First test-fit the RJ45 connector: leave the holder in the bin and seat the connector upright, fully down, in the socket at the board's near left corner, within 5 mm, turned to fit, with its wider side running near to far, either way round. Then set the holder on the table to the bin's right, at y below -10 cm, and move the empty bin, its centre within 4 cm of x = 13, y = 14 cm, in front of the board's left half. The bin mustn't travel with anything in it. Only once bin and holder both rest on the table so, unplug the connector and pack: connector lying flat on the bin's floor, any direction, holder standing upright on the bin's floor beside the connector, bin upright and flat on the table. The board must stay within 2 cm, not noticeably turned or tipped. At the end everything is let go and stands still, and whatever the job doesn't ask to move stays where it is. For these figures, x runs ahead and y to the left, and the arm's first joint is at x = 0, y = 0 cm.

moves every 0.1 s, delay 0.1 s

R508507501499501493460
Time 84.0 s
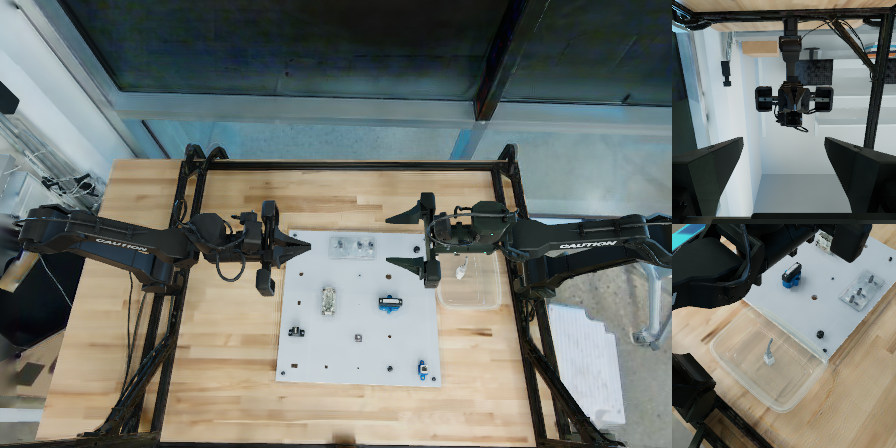C565 R524686333401510503497499400080

R516514501498502486460
R522519501497502481465
R524519502497502481484
R525519502498503481494
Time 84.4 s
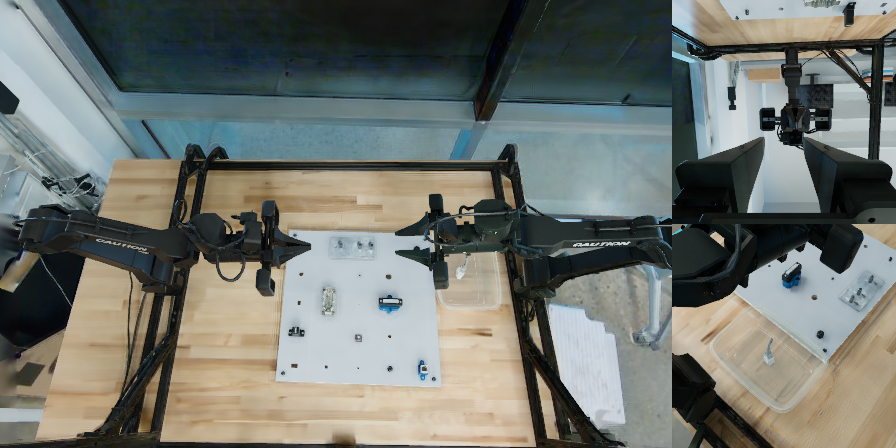C565 R530691333404529504495497400035

R525520502498503480500
R525520502497503480500
R525519502497502480500
R525519502497502480500
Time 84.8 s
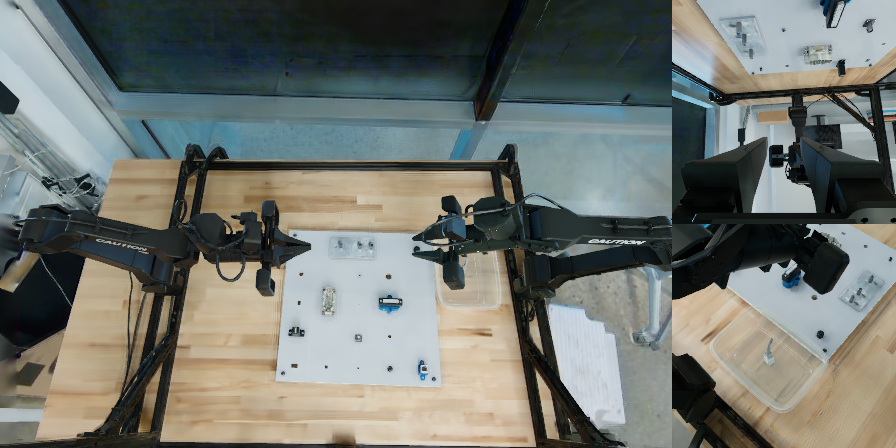C565 R541699333416554506490495401032

R525520502497502480500
R525520502498503480500
R525519501498503480500
R525519501497502480500
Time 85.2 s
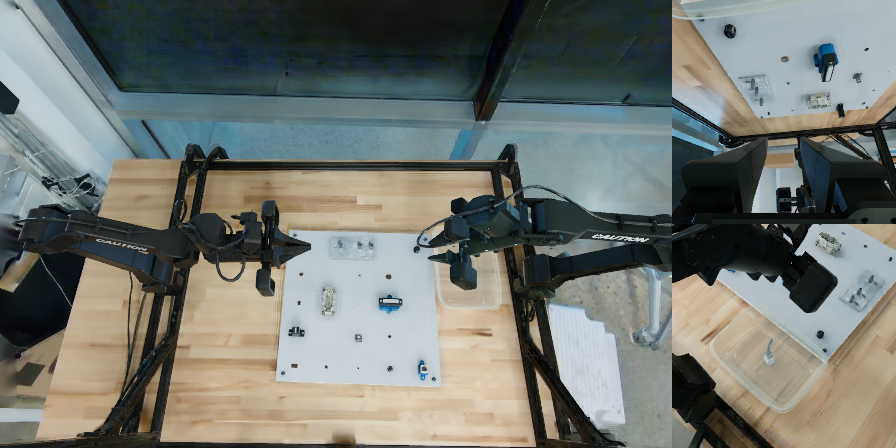C565 R551706334434575505486495401032

R525519502497502480500
R525519502497503480500
R525519501498503480500
R526519501498502480500
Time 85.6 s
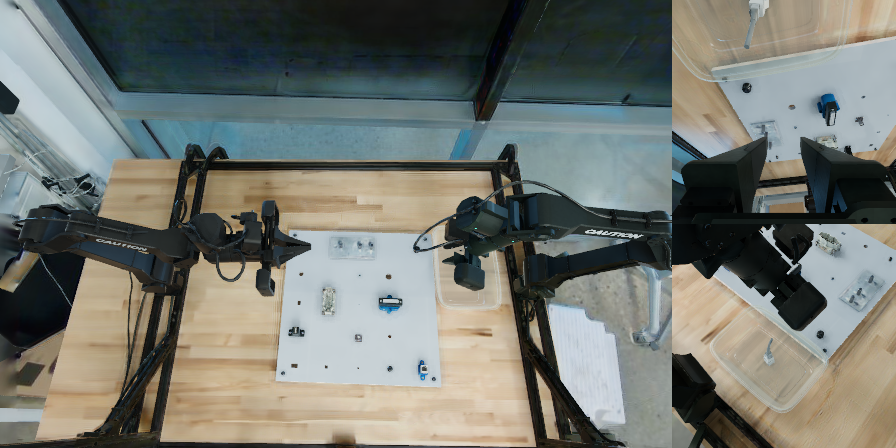C565 R561714334457590504481495402032

R525518502498502481500
R515512501498501487500
R512509501499501490500
R513509501499501490500
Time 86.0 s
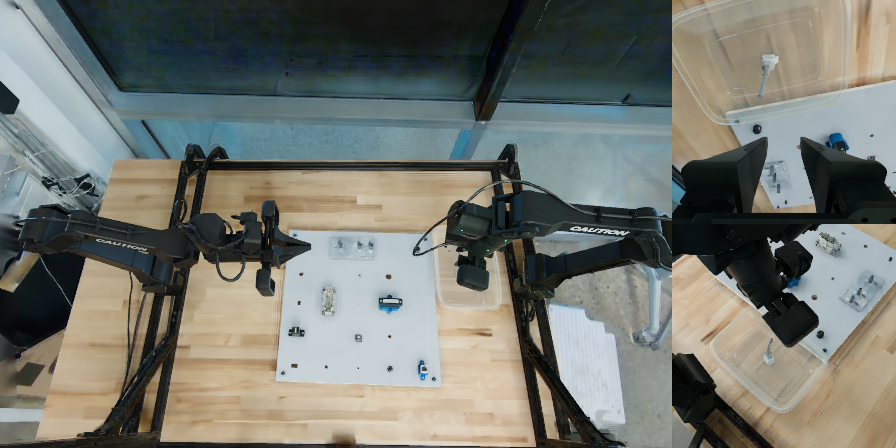C565 R569719335478598502477497403032

R514510501499502489500
R511508501499501491500
R509506501499501493500
R507505501499501495500
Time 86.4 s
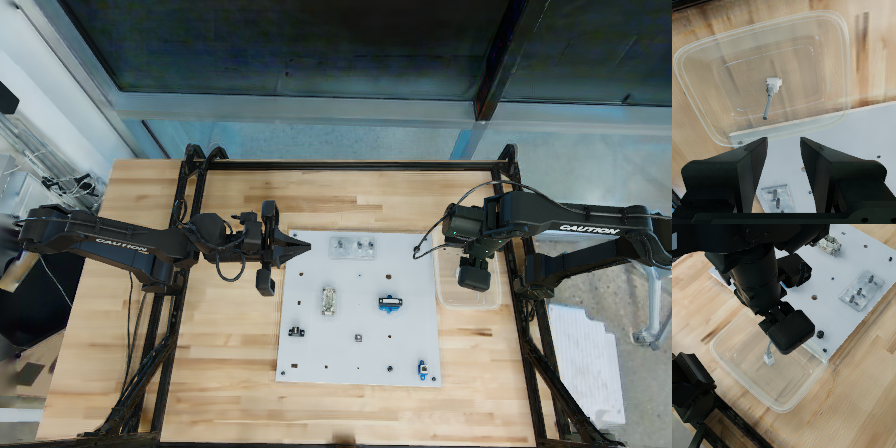C565 R574723335491600500475498403032

R506505500499501495500
R506504500500500495500
R506504500500500496500
R506504500499500496500
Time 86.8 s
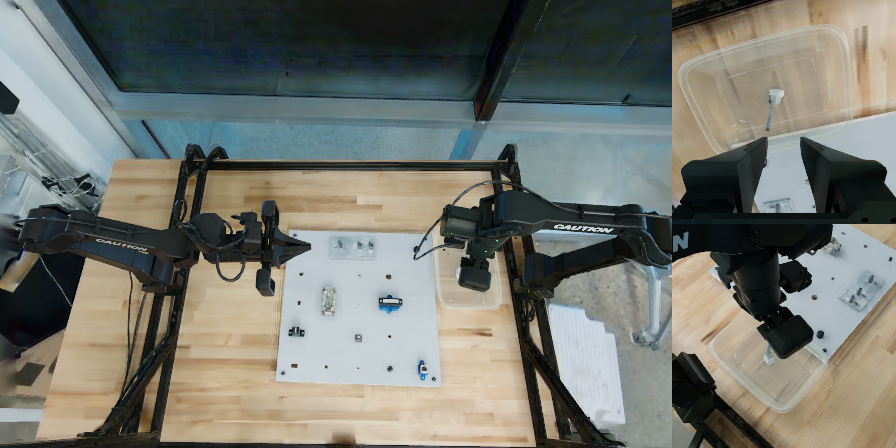C565 R576724335497600499475499403032

R504503501499500497500
R502501501
hold
hold
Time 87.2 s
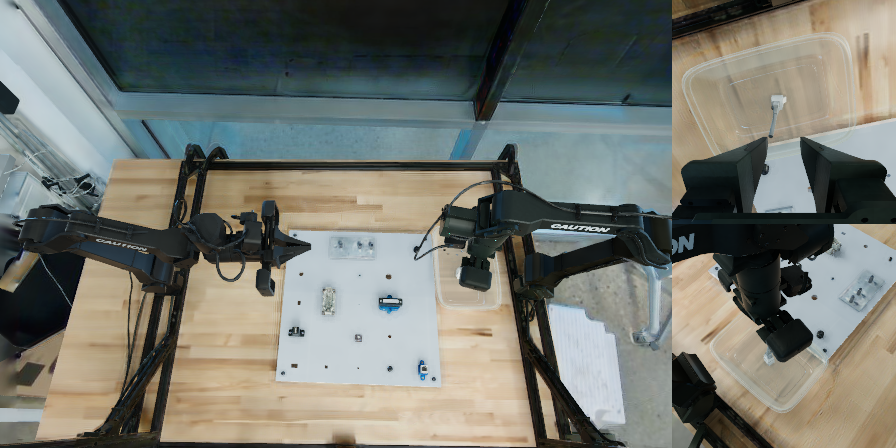C565 R577725335500600499474499403032

hold
R503510502
R505520504
R505527505
R503527504
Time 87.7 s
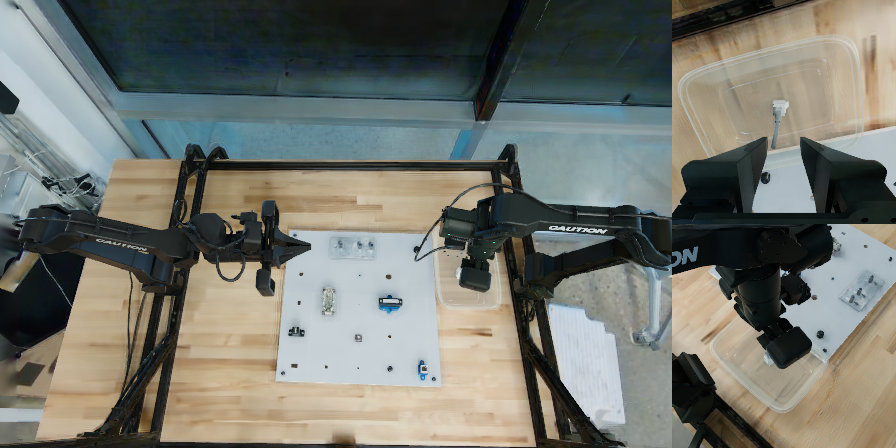C565 R578730336501600499474499403032

R502522503
R501518502
R501515501
R500513500
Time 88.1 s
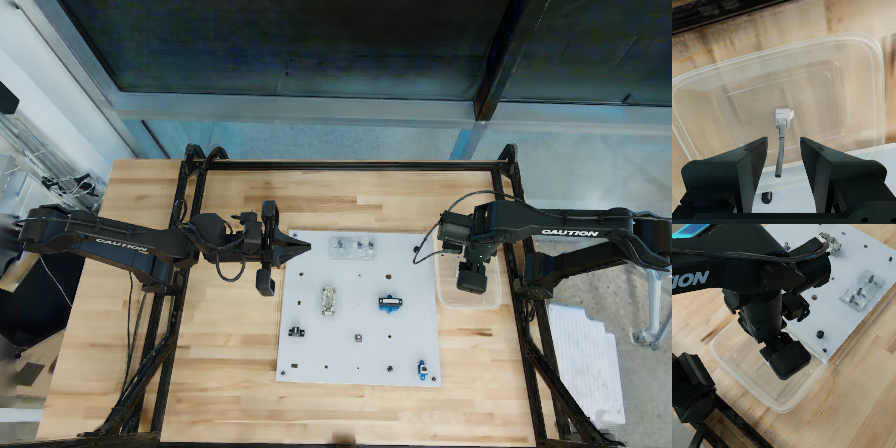C565 R579738337501600499474499403032

R500511500
R500509500
R501505500
R500504500
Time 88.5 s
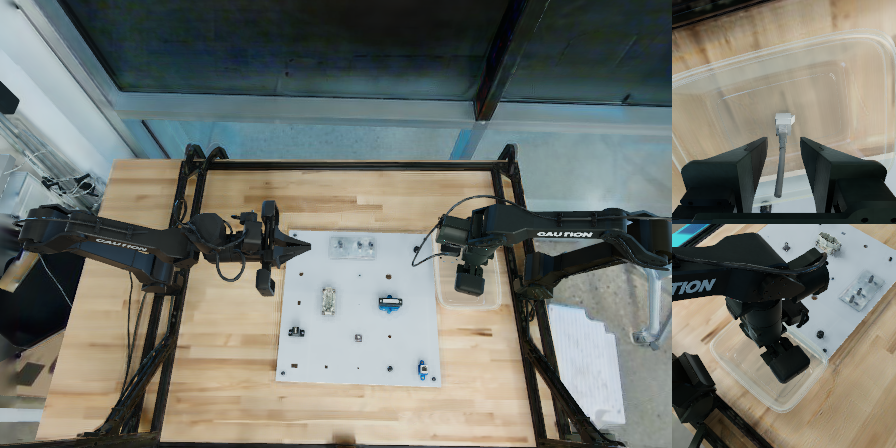C565 R579742337501600499474499403032

R500505500
R500506500
R500507500
R501505500
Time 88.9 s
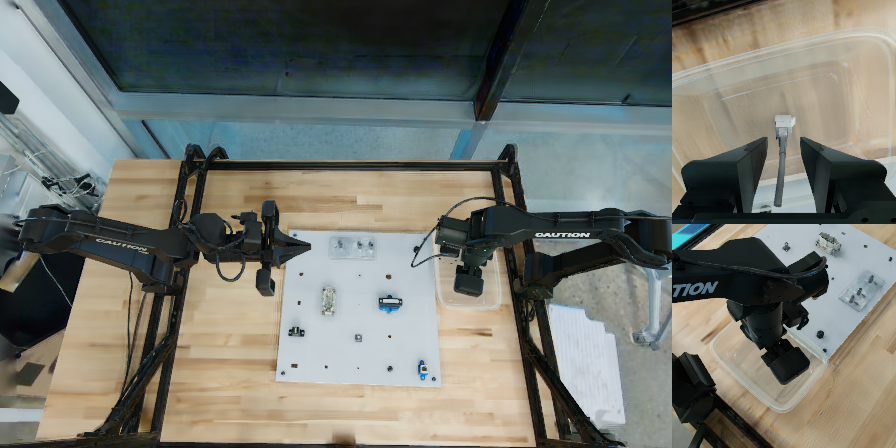C565 R579744337501600499474499403032

R501502500501500500468
R501501500500500499468
R500500500500501499481
R500500500500501500492
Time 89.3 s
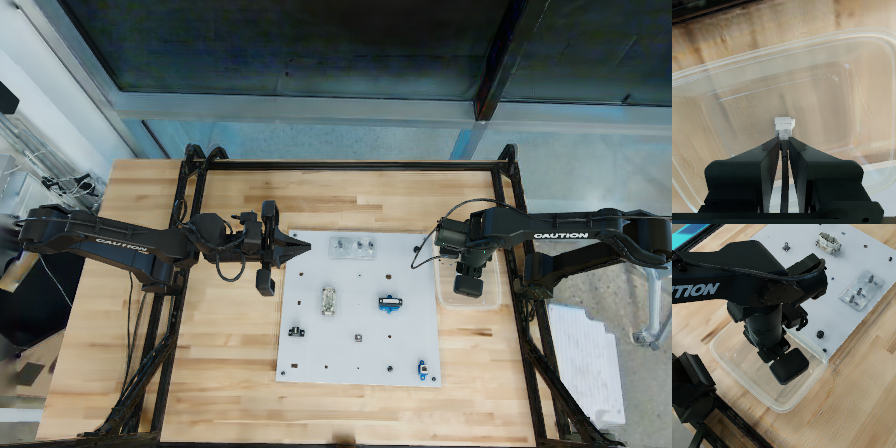C565 R579745337501600499475499403008

R500500500501500500492
R500501500500500500492
hold
hold
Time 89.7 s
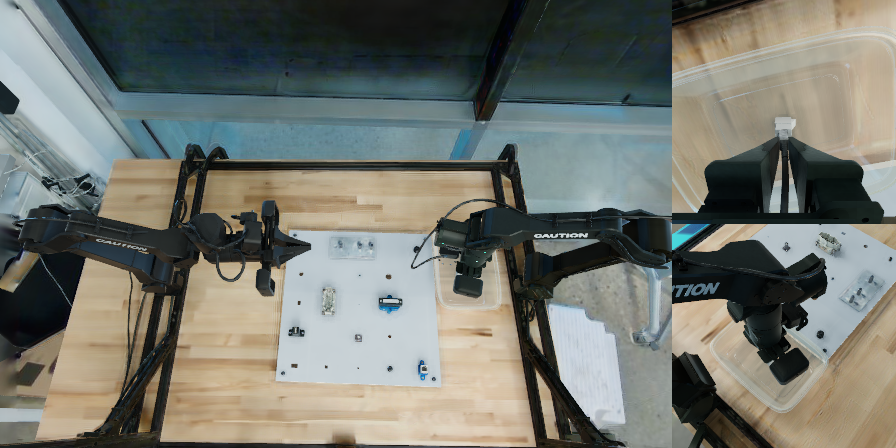C565 R579745337501600499474499403008

hold
hold
R500491500
R500483500
R498470497
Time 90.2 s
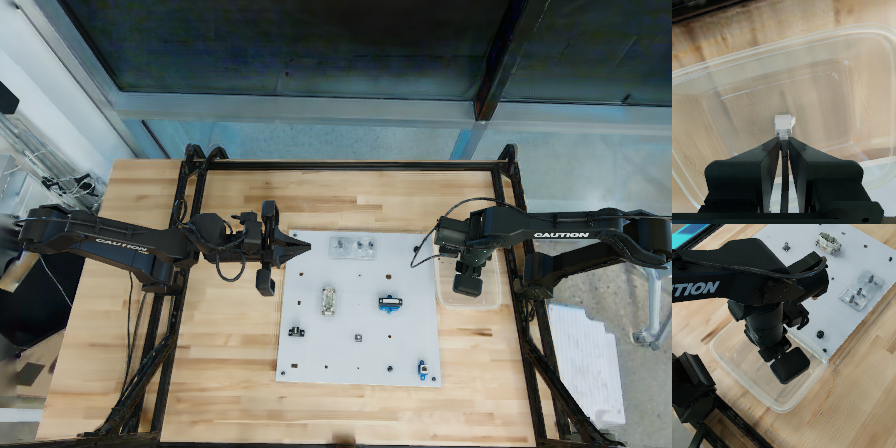C565 R579743337501600499474499403008

R497462494
R492473482501498500492
R487488472502497500492
R484495468502496501492
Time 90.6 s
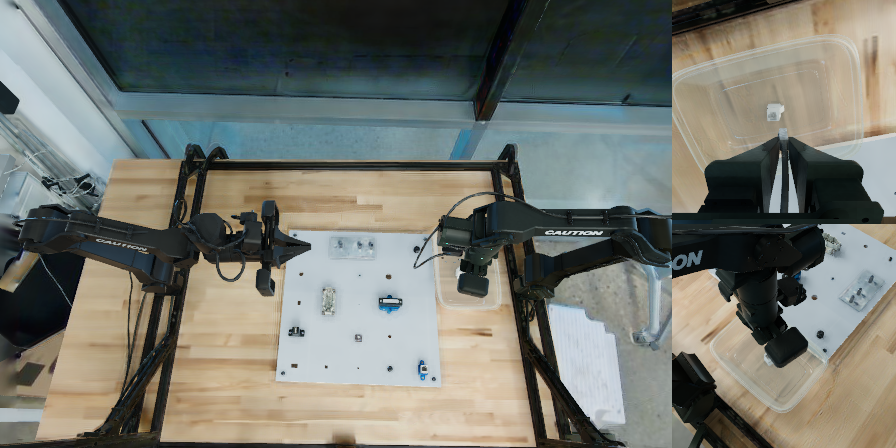C565 R577732332501600500476500403008

R484496468502497501492
R484498467502496501492
R483499467502497501492
R483499468502497501492
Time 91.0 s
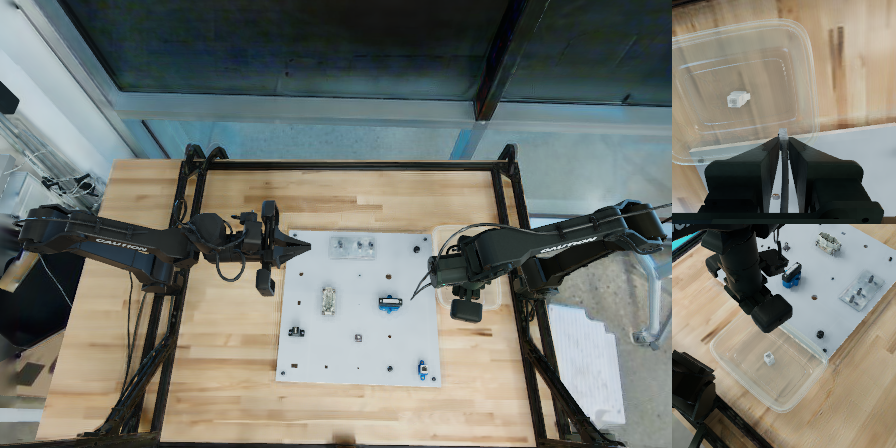C565 R570731319500600503481503402008

R484499467502497500492
R484499467502496500492
R483499467502496501492
R483499467502497501492
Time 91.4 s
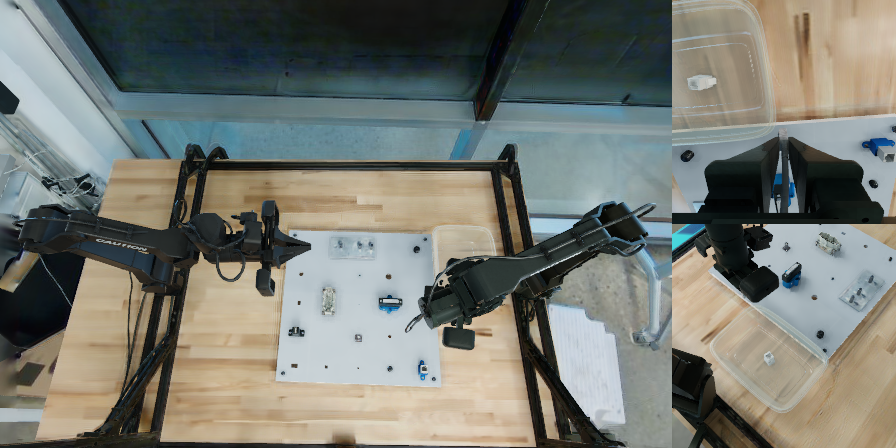C565 R564731306500600507487507401008

R483499467501497501492
R484499467501497500492
R484499468502496500492
R484499469502496501492
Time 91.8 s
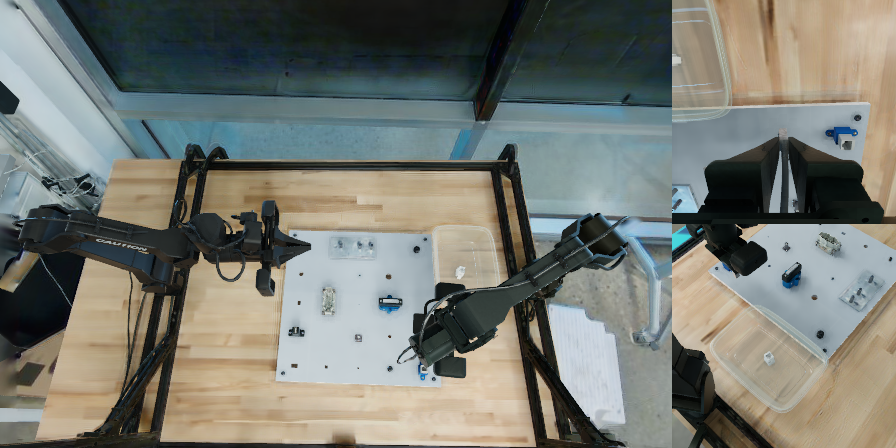C565 R557731293499600509491509401008

R490500480
R492500484501499500492
R491500483502498500492
R491500481
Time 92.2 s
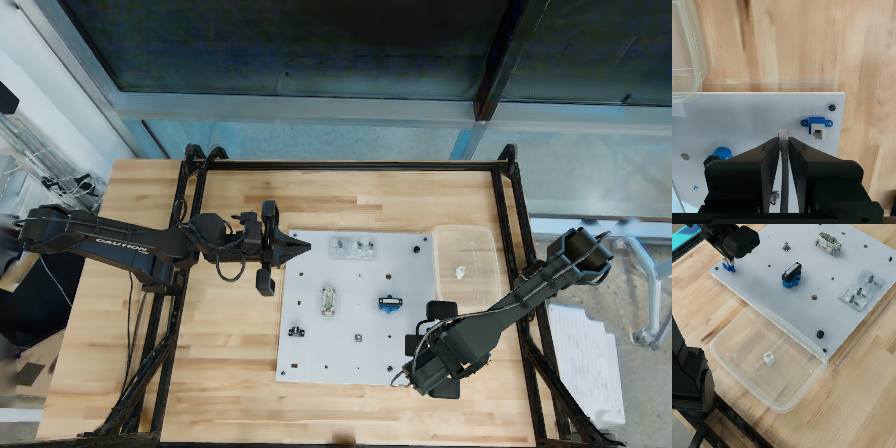C565 R552731285498599511495511401008

R493500486501498501492
R495500489
R496500492
R497502494501500500492
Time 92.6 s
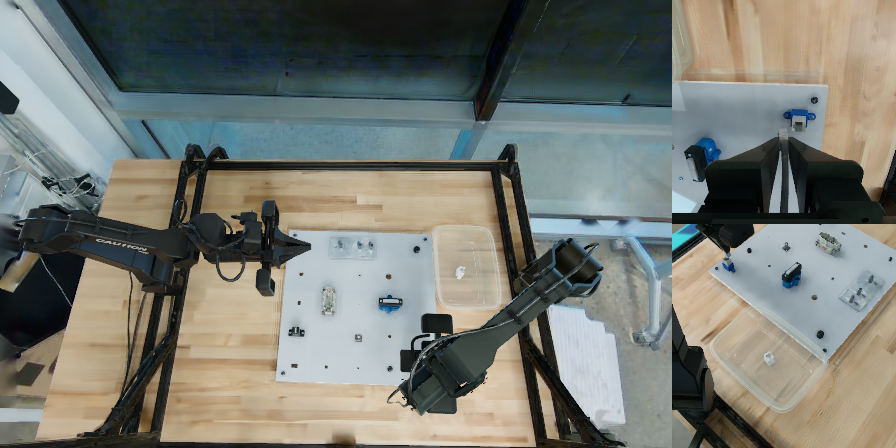C565 R549732279497599513497512401008

R498503496
R498504497502500501492
R498504497
R498504496501499501492
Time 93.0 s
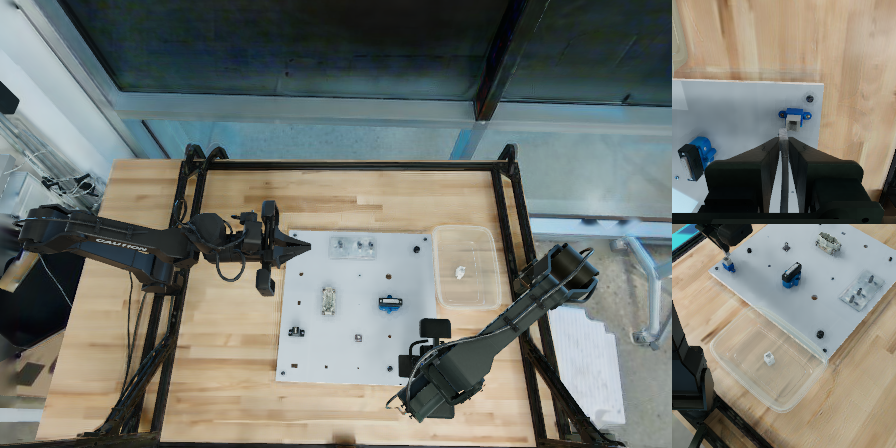C565 R548733278497599515497514401008

R497503496501499501492
R498502497
hold
hold
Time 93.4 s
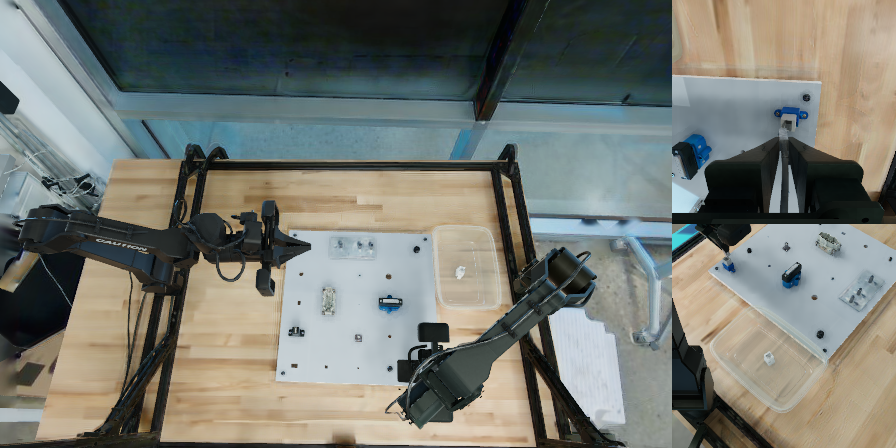C565 R548735277496599516498516401008

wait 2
R501503500503499505492
R502506500505498510492
R503507499506498511492
R503505499505499510492
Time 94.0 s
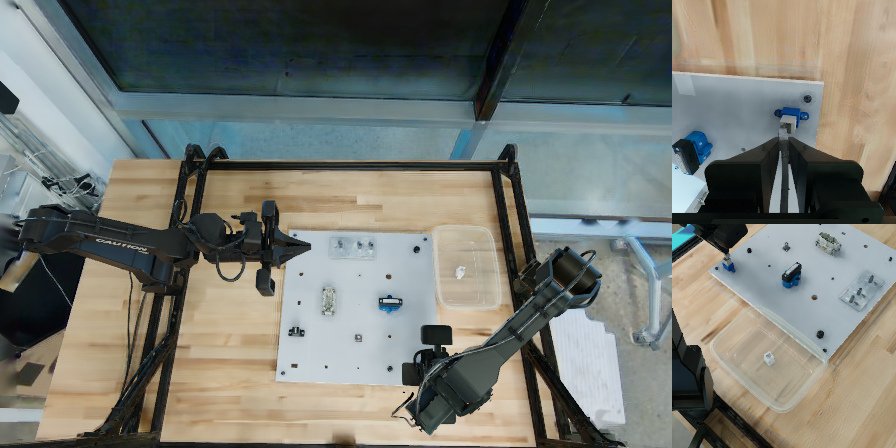C565 R548736276487597520498520402008

R503503498503499506492
R504502497
R504501496
R505502497
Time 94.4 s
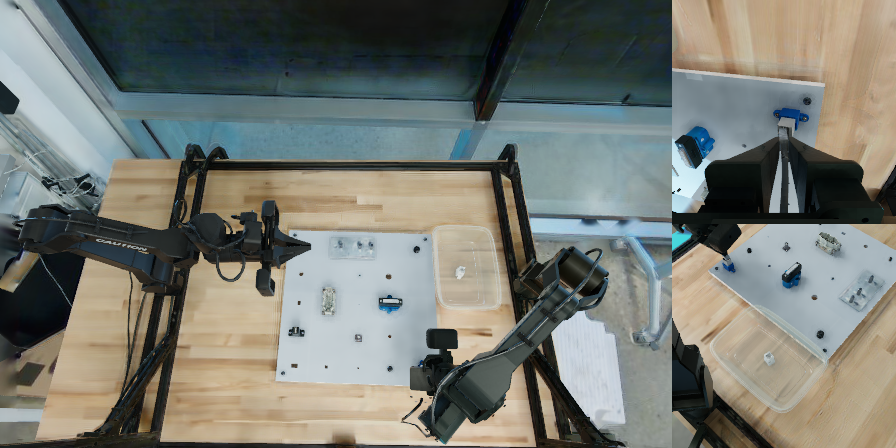C565 R549737276480595524498524403008

R503502499496501497492
R502502500493501494492
R501502501489501491492
R501502501488500489492
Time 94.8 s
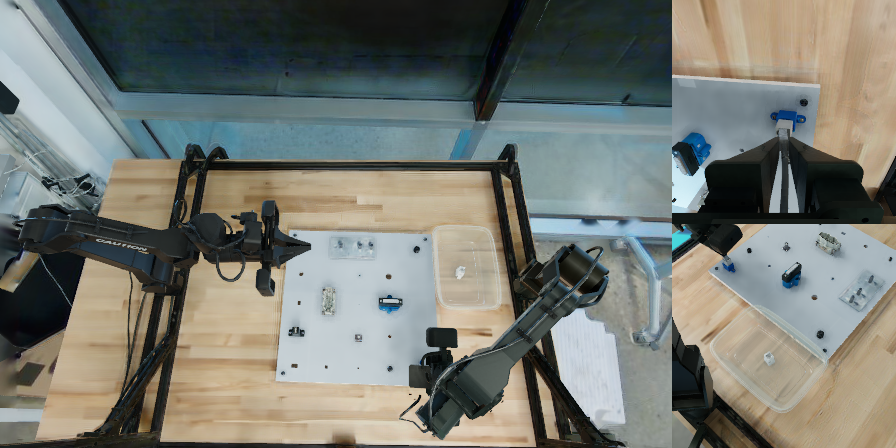C565 R549737276484597518497518402008

R500503502487500489492
R500502501488500489492
R500504500492500493492
R500505500496500497492
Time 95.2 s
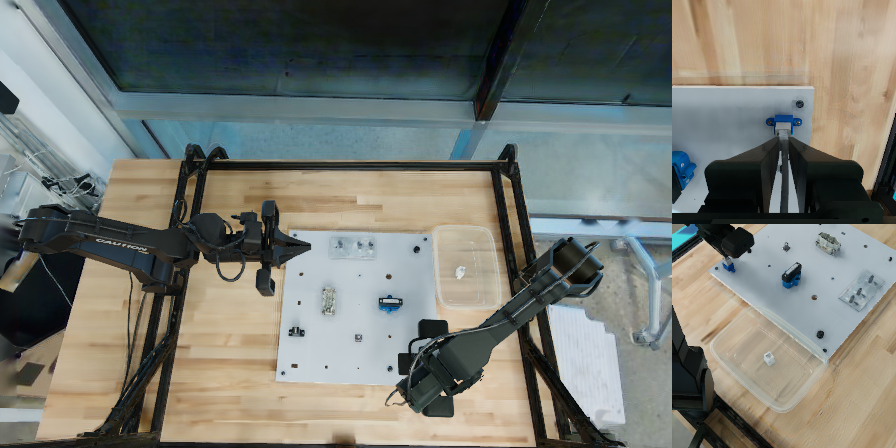C565 R549738276497600502497502400008

R502505501
R501505501
R500505501
R500506501
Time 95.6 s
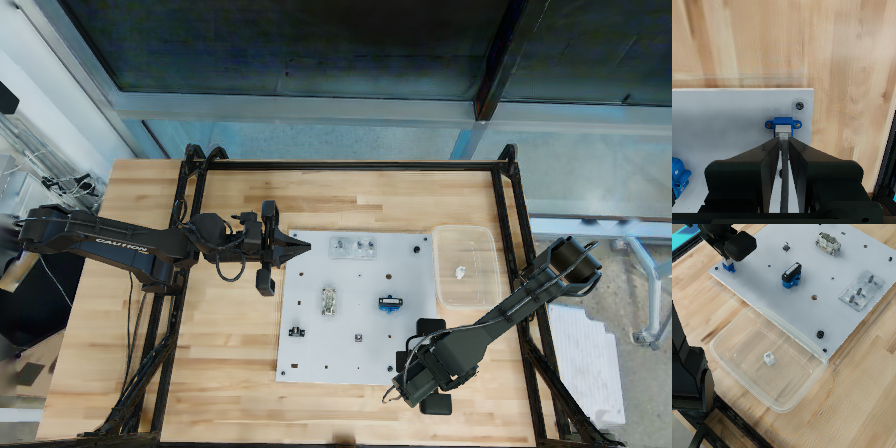C565 R549740276499600499497499400008

R500503501
hold
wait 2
R500501500500500499518
R500501500500500499518
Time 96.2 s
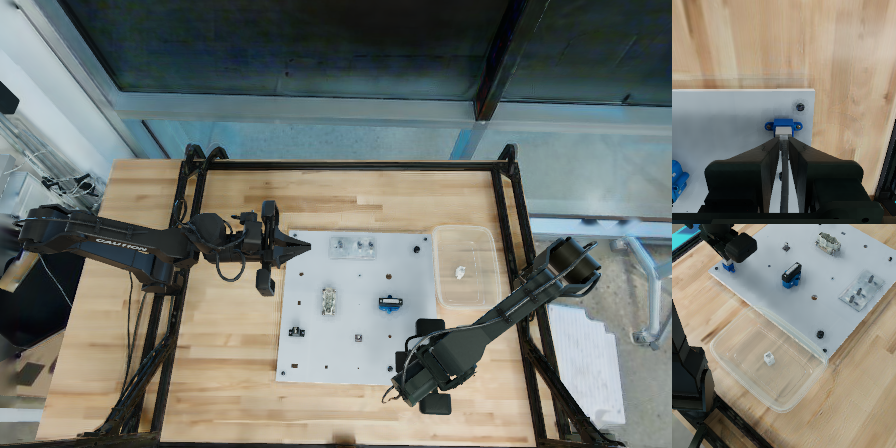C565 R549741276499600499497499400009

R500500500500500500515
hold
hold
hold
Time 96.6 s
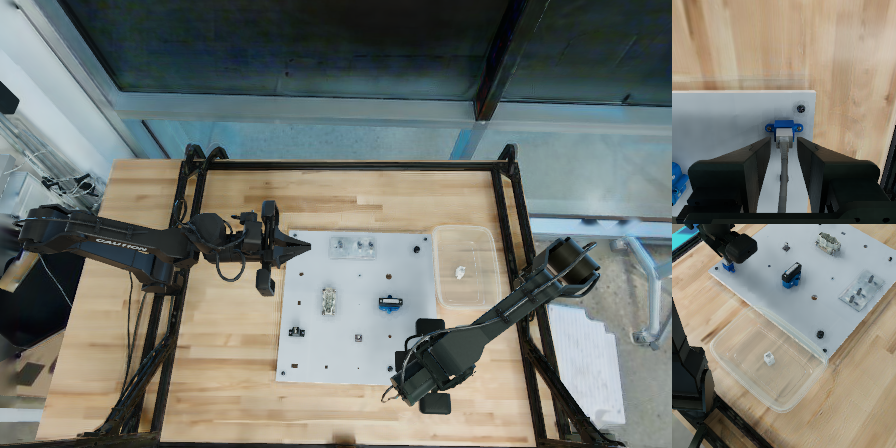C565 R549741277500600499497499400025

hold
R504492500
R509485500
R521484501
R531487503
R527491503
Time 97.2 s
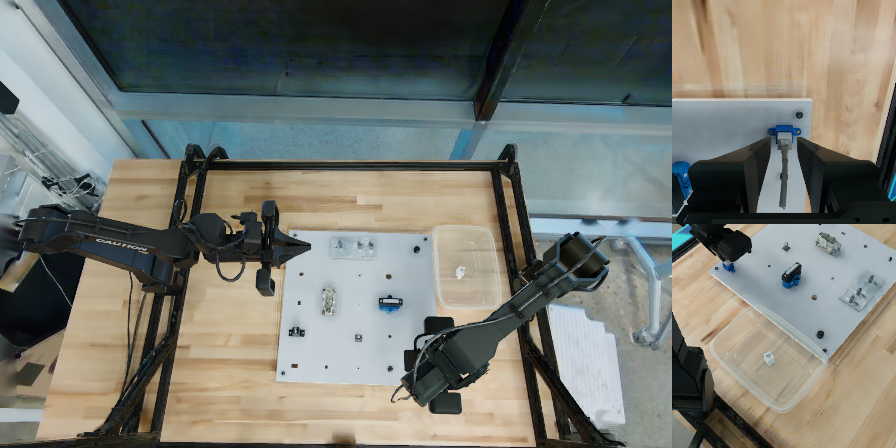C565 R555736277500600499497499400025

R518495515500502500510
R514498529500504500510
R514500535501504499507
R511501535501504500500
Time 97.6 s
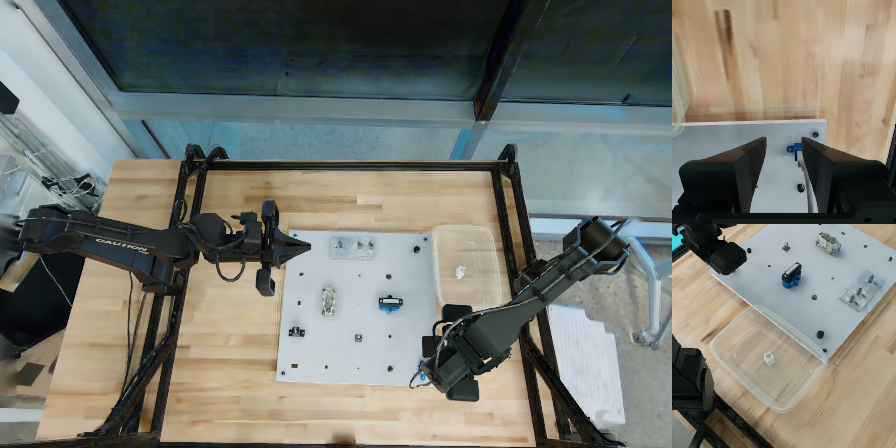C565 R562734284500600499494499400034

R508502536500504500500
R507502537500504500500
R505501523
R505501523500502499500
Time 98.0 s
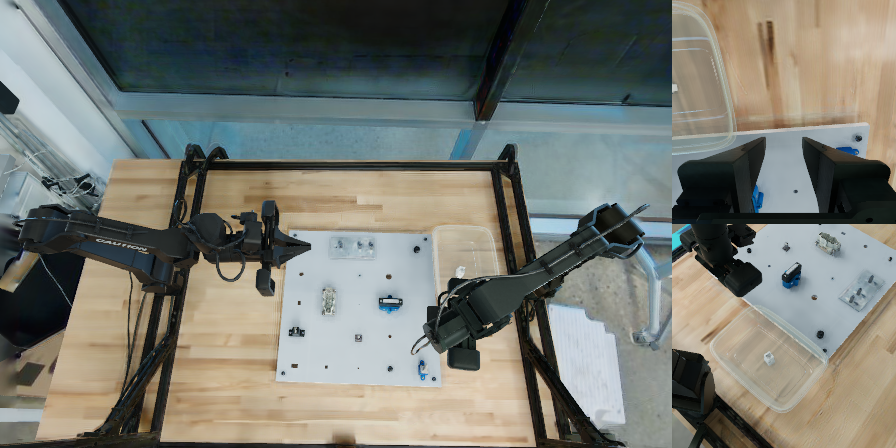C565 R566734298500600500489500401035

R506502529500503499500
R507503537501504499500
R505501522
R505501523500502500500
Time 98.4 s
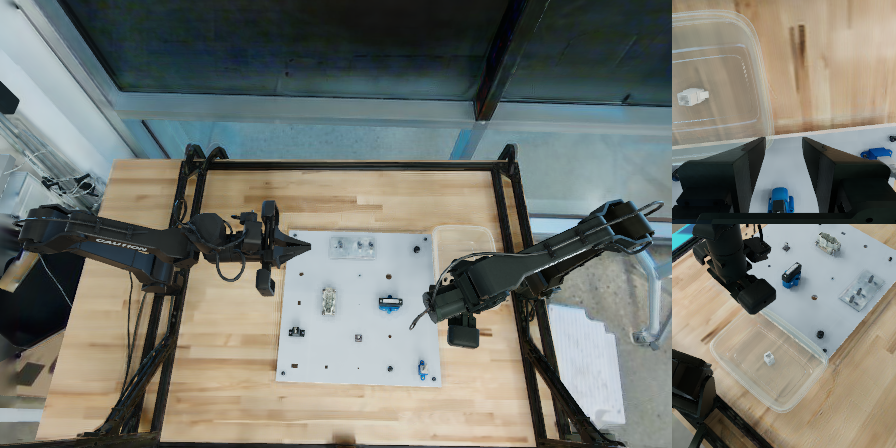C565 R568734309501600500485500401035

R506501529500503500500
R508503537500504500500
R505501523
R504501519500502500500
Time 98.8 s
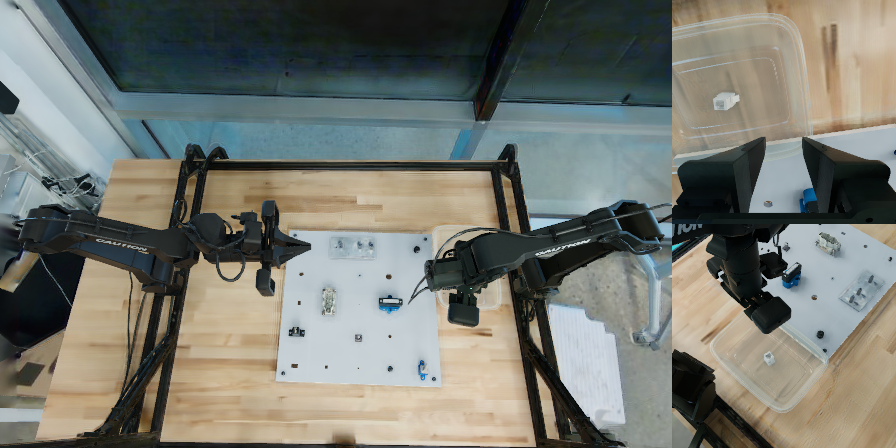C565 R570735320501600499481500402035

R504502520
R505502522500502499500
R504502517500502499500
R503501513
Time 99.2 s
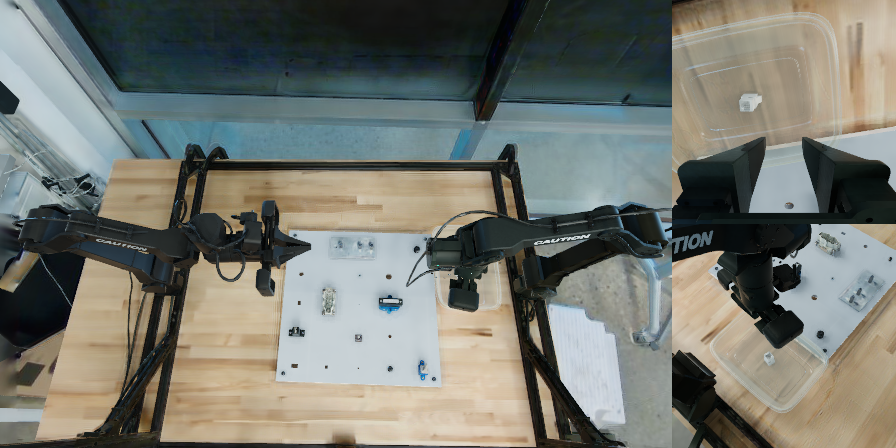C565 R572735328501600499478500402035

R502501509
R501503506
R501506504
R501506503
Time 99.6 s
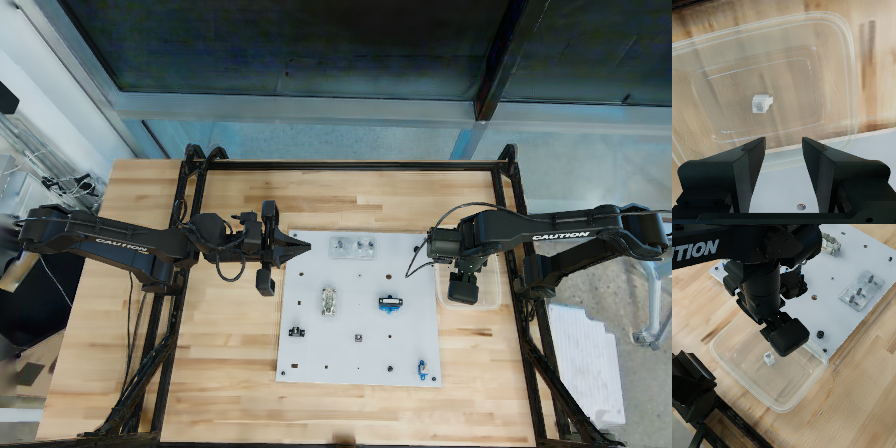C565 R573736331501600499477500403035

R501506502
R500506502500501500500
R500506502
R501504502
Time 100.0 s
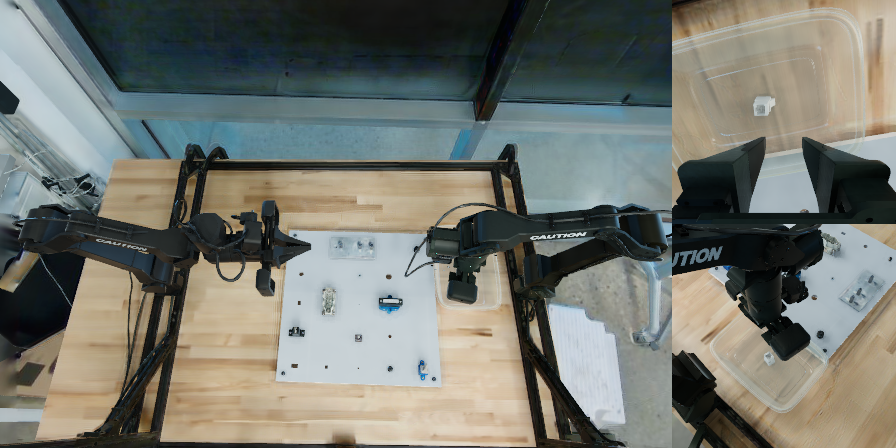C565 R573739332501600499477500403035

R501502501
hold
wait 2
R508507506
R514512512
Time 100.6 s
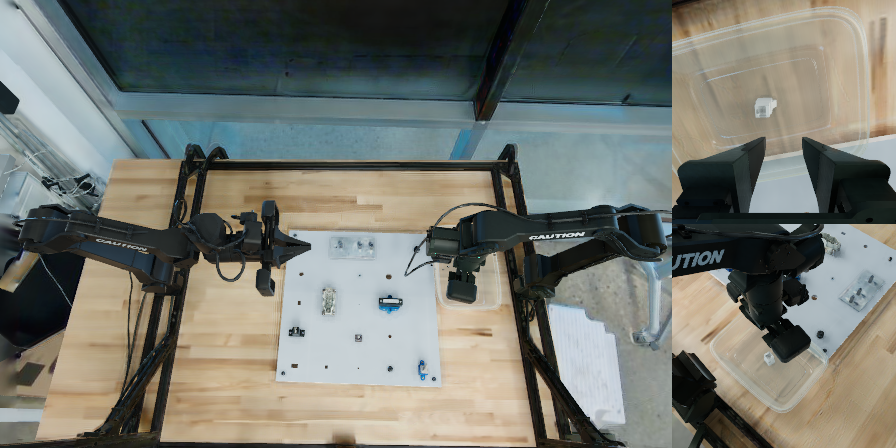C565 R574740333502600499476500403035

R512510509
R507510505
R505513504
R505513505
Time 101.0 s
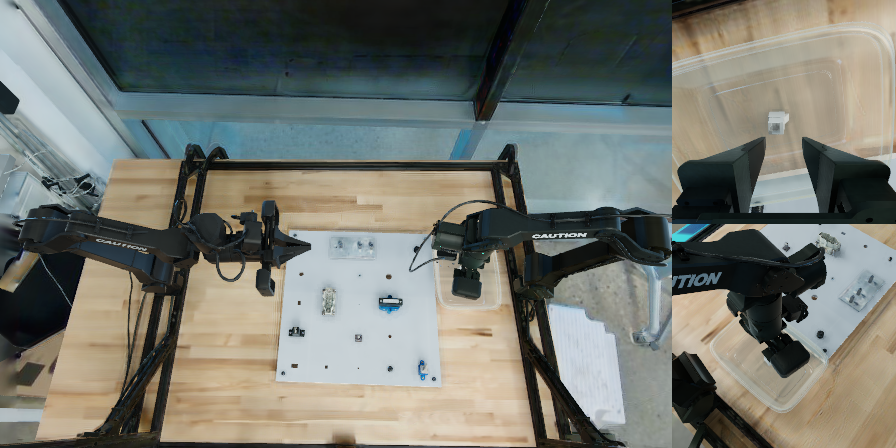C565 R578744336502600499476500403035

R504510504
R504509503
R502508501
R501507500
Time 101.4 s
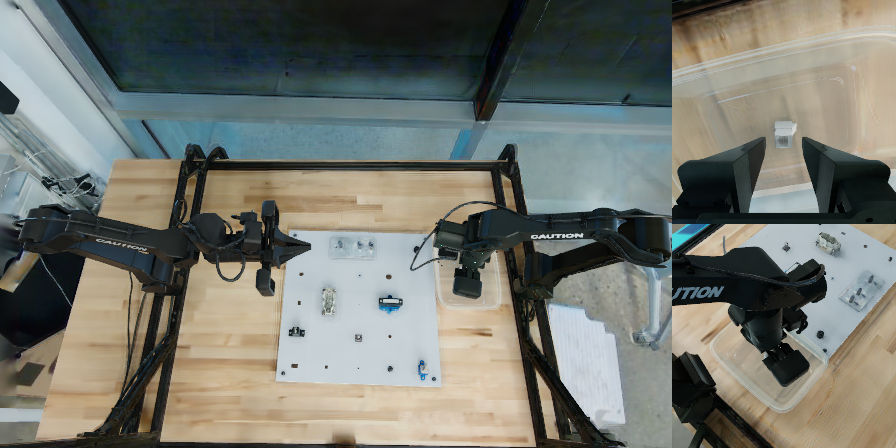C565 R579748337501600499476499403035

R500506500
R500506500
R500506500
R500504500
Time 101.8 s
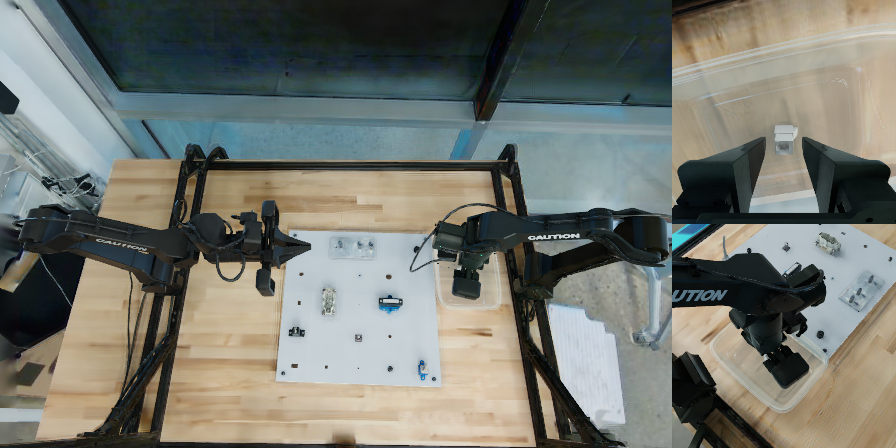C565 R579751337501600499477499403035

R500502500501500500464
R500501500501500500464
R500500500500500500477
R500500500500500500482
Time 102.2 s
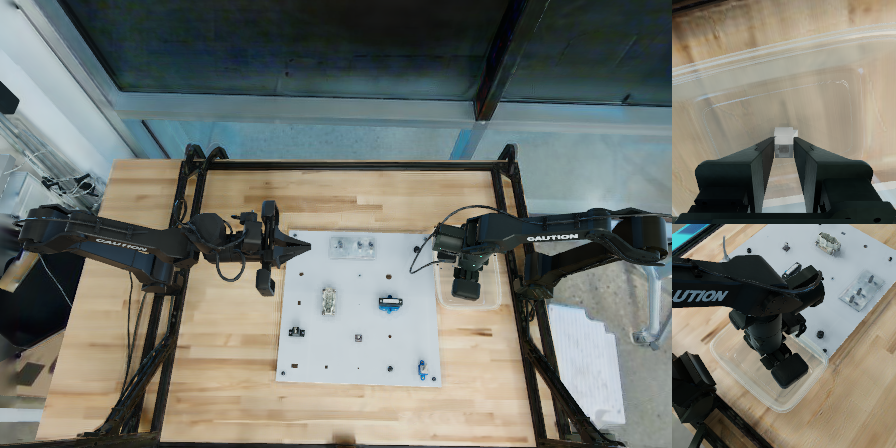C565 R579752337501600499477500403018

R500500500500500500482
R500500500500500500482
hold
hold
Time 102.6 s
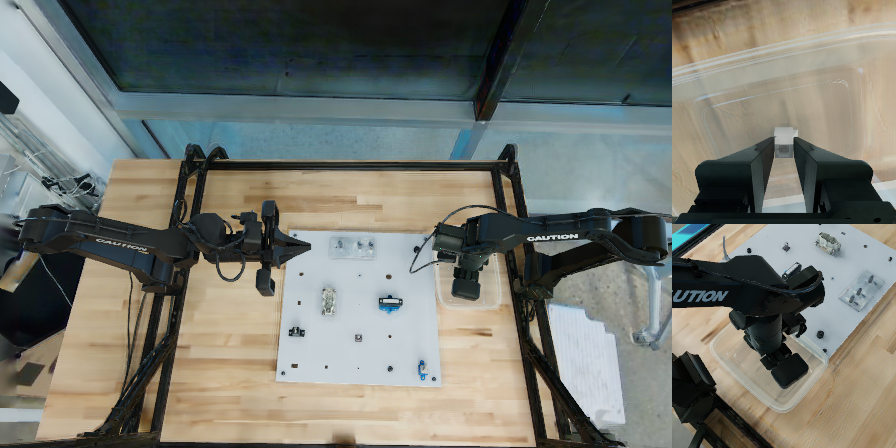C565 R579752337501600499477500403018

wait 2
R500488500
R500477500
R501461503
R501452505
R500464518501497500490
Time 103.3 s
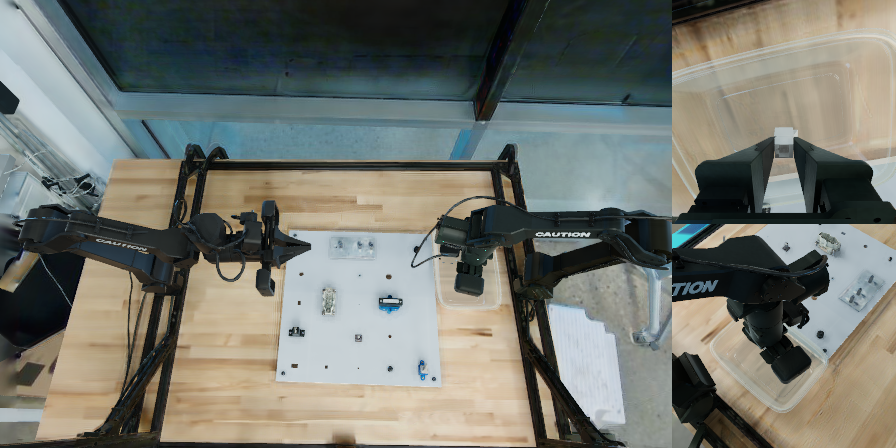C565 R579741338501600499476500403018

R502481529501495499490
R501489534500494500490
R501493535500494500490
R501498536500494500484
